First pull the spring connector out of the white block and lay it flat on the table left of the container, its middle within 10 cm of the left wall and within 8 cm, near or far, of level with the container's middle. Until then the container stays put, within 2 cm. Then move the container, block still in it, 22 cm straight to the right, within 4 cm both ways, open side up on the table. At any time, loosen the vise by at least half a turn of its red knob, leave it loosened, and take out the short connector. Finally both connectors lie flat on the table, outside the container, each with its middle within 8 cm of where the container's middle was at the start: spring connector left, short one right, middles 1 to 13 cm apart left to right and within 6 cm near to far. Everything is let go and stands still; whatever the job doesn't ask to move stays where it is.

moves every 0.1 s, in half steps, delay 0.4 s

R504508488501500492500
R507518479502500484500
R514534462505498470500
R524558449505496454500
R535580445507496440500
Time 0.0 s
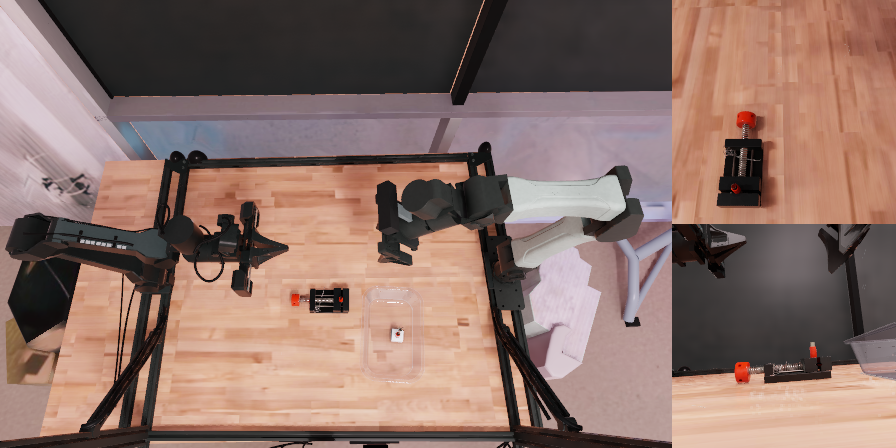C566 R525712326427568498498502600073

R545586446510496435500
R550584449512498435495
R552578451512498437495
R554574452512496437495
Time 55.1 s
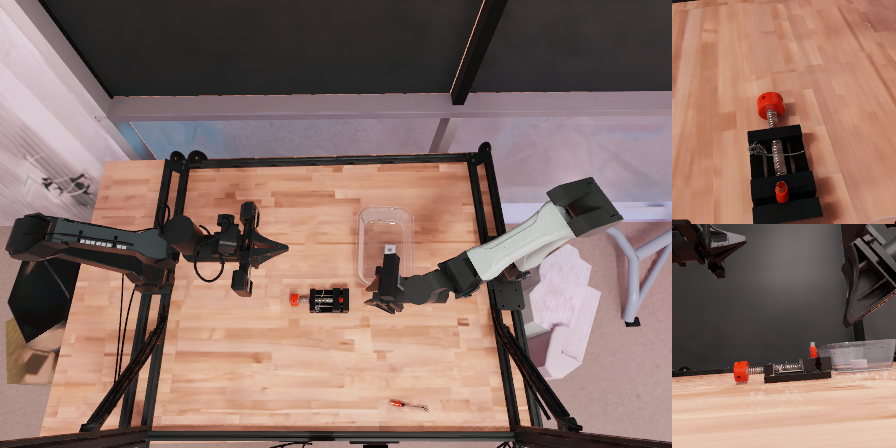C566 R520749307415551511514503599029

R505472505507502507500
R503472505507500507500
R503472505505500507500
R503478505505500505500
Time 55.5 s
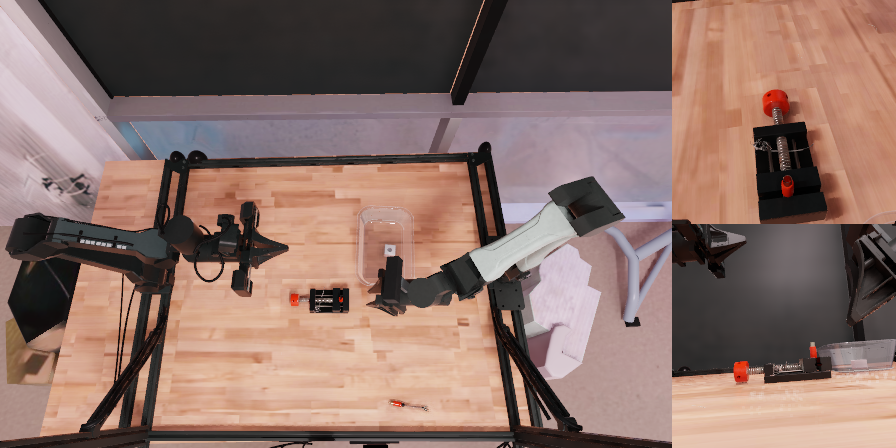C566 R522749306414550510513502599029

R503490505
R506502503
R504504503
R504504503
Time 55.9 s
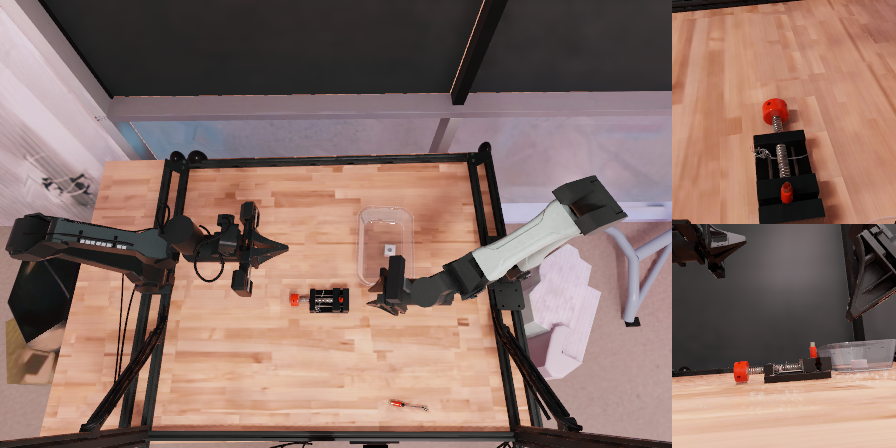C566 R522747306413548511513501599029

R502504500
hold
hold
hold
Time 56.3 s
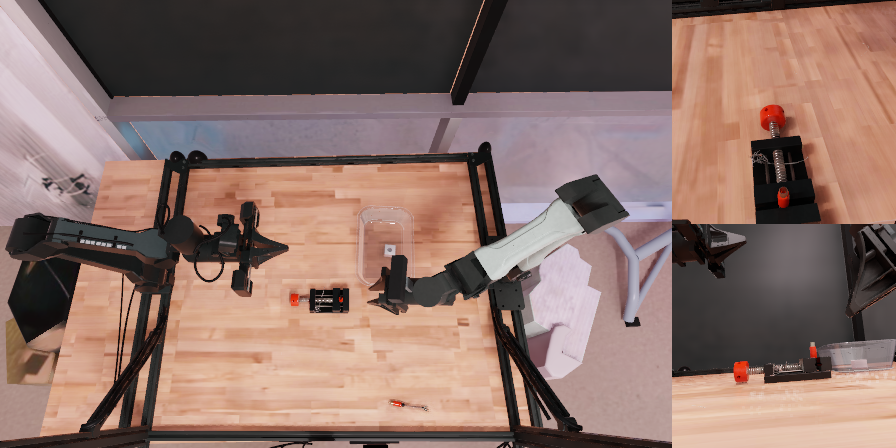C566 R522746307412547512513500599029

R486510498
R474520498498498500500
R452534499
R434542498
R438524497495496505500
R431504489492496511500
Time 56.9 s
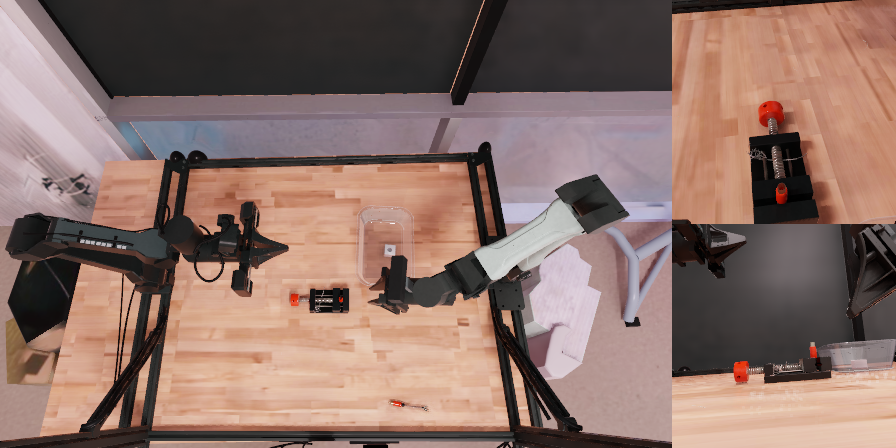C566 R522747307413548512513499599029

R425488485489494517500
R425492487489496517500
R435498490492496515500
R445500492492498513500
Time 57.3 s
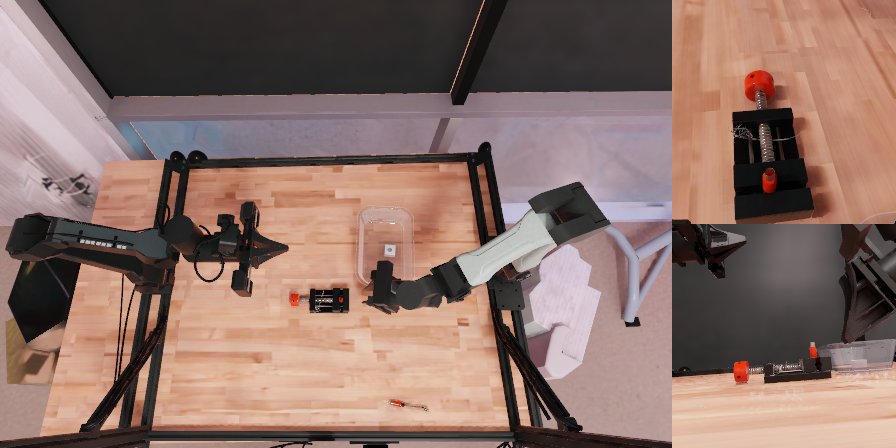C566 R519757309417554514513494599029

R449496490492498511500
R451492490492498511500
R453492493492498511500
R455496493494498511500
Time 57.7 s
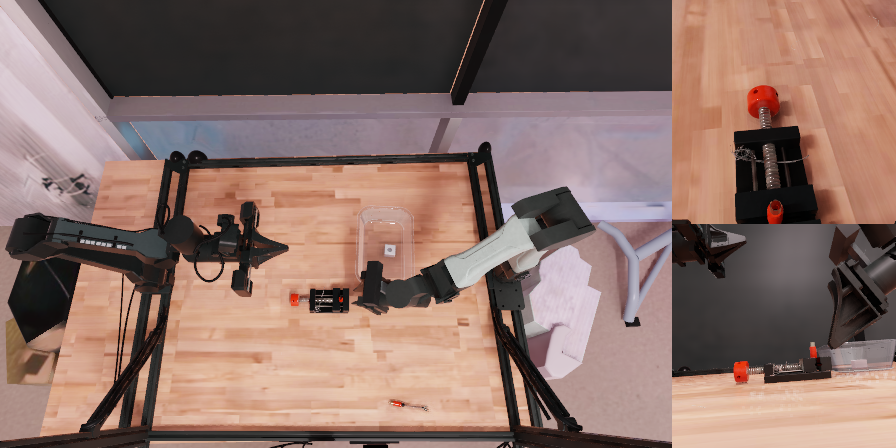C566 R513759309416552513513496599029

R458498494495498509500
R461496492495498509500
R464496495495498509500
R468496495495498507500
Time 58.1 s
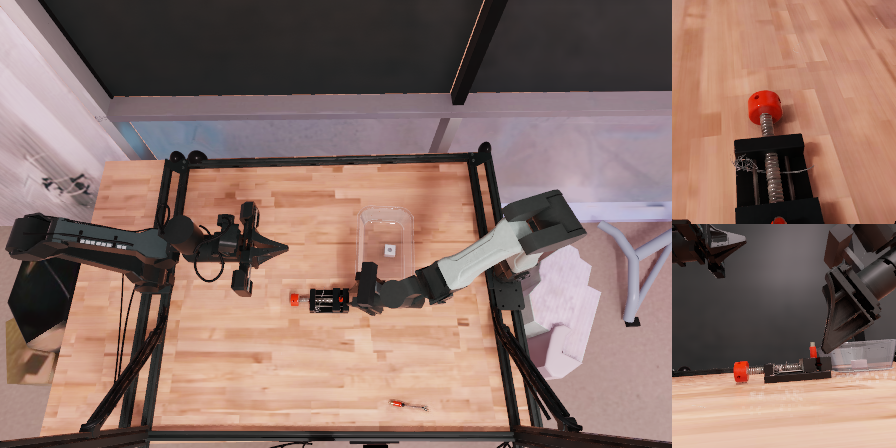C566 R510760309415551513513496599029

R470496495495498507500
R473496494495498507500
R473496494495498507500
R475496494495498505500
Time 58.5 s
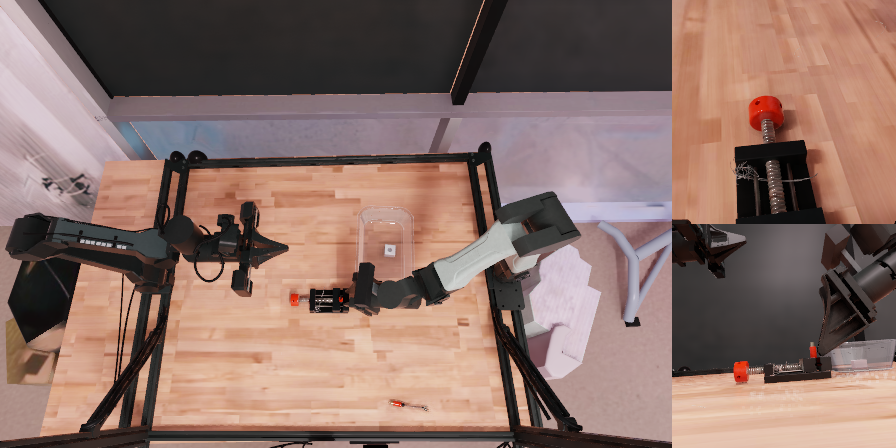C566 R508761309414550513514497599029

R475496494495498505500
R479496495495498505500
R486496496
R492496497
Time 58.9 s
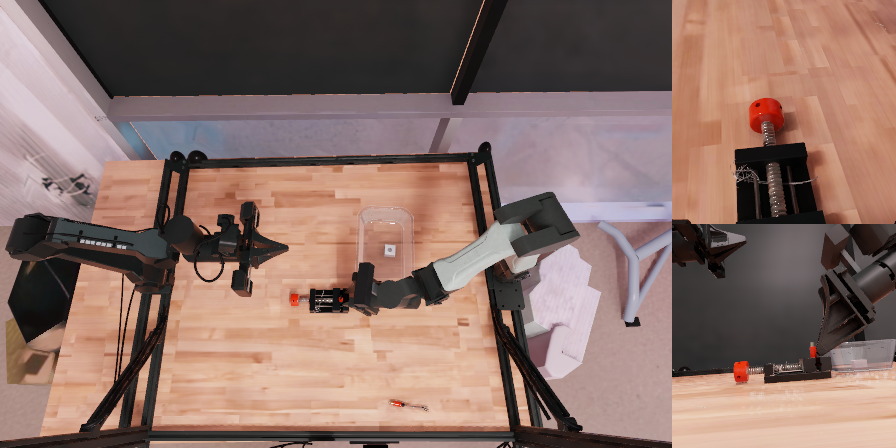C566 R508761309414549513514497599029

R496496499
R498496500
hold
hold
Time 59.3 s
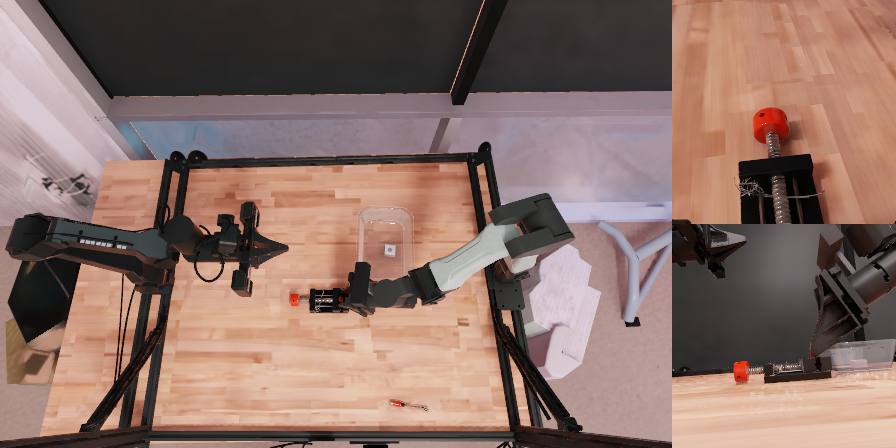C566 R505761308413548512513499599029

R500500500500500500471
R500500500500500500471
R500500500500500500483
R500498500500500500493
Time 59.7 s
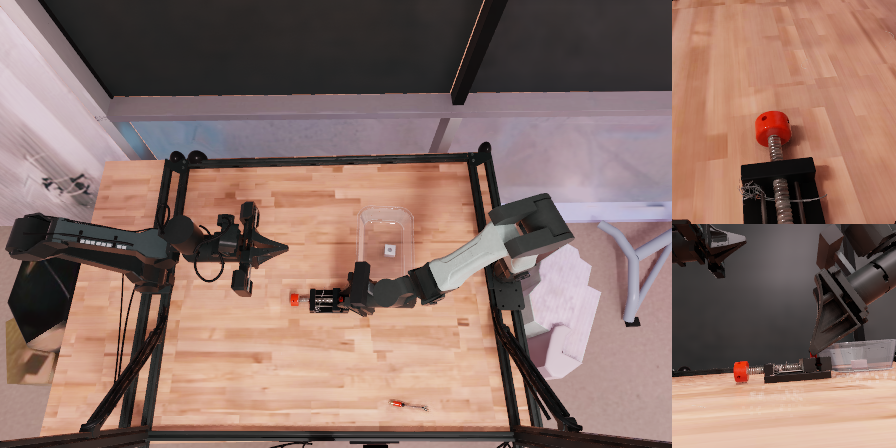C566 R505761308413548511513500599029

R500498498500500500493
R500500498500500500493
R500490500
R500480500
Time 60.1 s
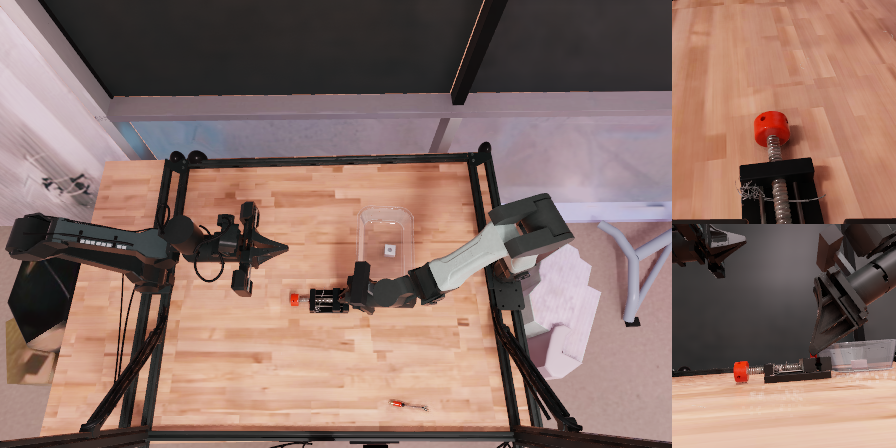C566 R505761308413548512513499599008

R500458500
R500436500
R500426500
R500422500
R500440500
R508470501
R517496505501500494493
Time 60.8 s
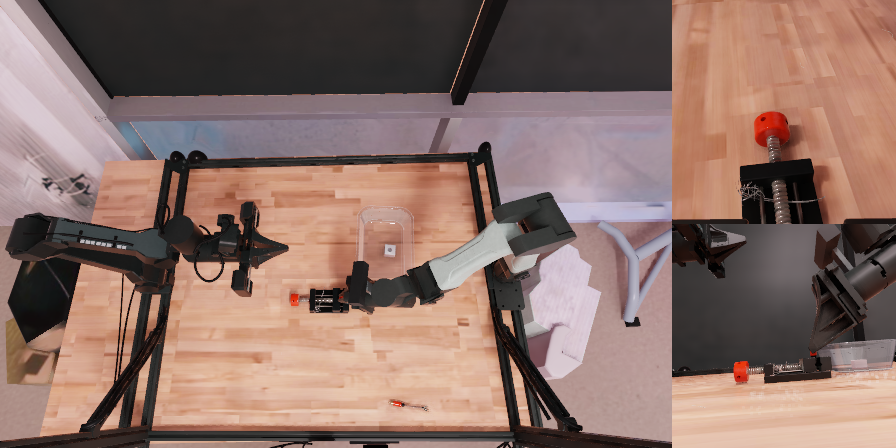C566 R505759308414550512513498599008

R519506507503500490493
R517502505501500492493
R516498504
R512494504
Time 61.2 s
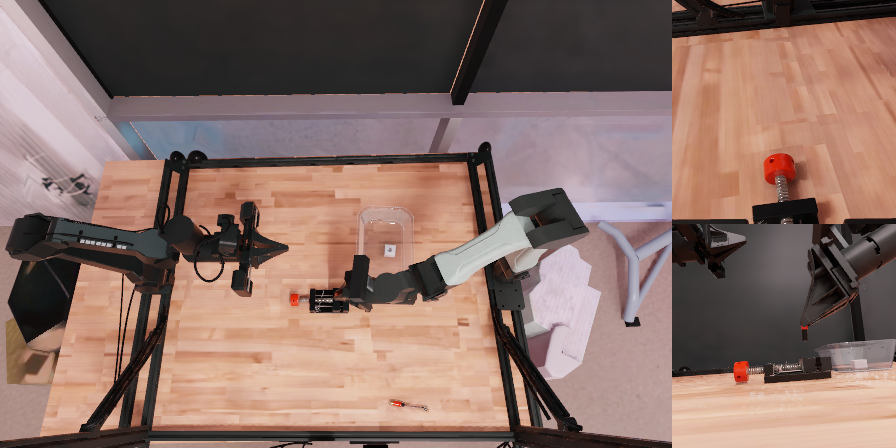C566 R502749308411545511513501599008

R506490503
R504496501
hold
hold
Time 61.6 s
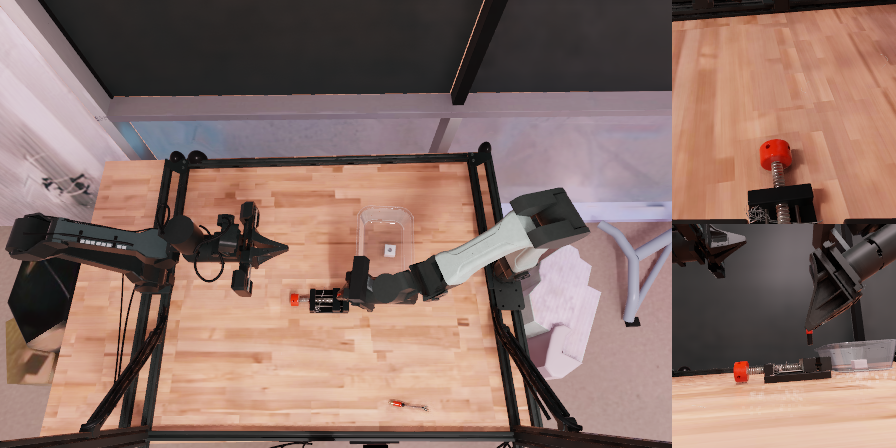C566 R504751308413548511512499599008

hold
hold
R507504495503490494493
R512506488508482487493
